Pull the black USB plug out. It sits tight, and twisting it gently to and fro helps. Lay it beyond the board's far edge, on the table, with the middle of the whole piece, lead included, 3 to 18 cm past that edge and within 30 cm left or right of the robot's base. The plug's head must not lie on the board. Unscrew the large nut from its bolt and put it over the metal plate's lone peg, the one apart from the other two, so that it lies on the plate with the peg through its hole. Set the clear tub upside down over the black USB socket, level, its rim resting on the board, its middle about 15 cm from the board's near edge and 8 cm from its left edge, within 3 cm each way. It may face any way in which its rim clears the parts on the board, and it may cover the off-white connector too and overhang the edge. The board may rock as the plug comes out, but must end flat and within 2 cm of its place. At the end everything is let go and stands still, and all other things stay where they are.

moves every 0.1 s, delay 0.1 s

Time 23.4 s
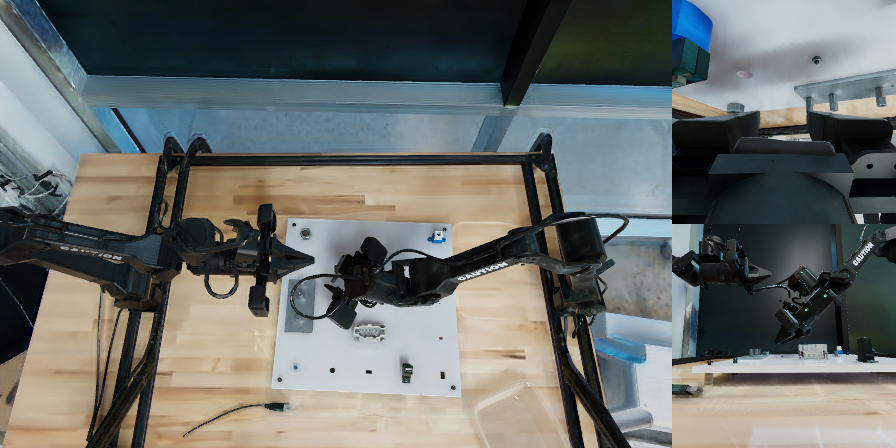C565 R493742337433564537452501412042

R485499529499513499500
R485499527499513499500
R485501526499511499500
R483502527499510499500
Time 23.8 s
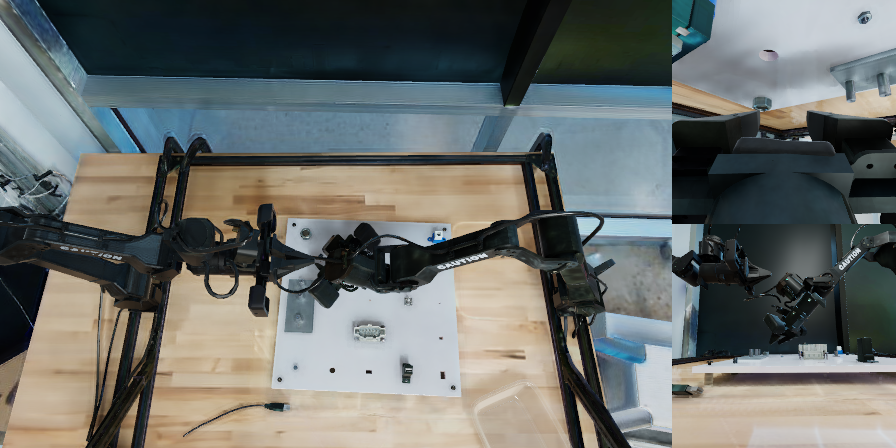C565 R488742348440565547439500421042

R484502528499510499500
R491501515499506500500
R492501511499504500507
R492503512499503499507
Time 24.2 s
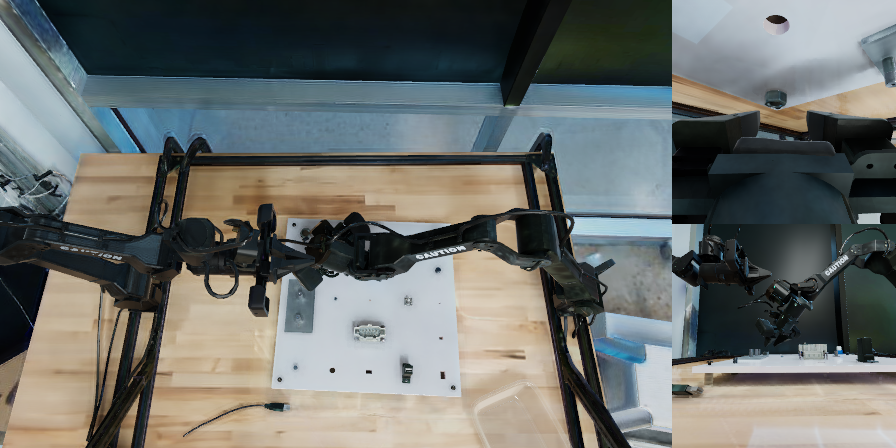C565 R483743356447567552431501428043

R491501514500503499500
R493501512500503500500
R494501508
R496501507499502500500
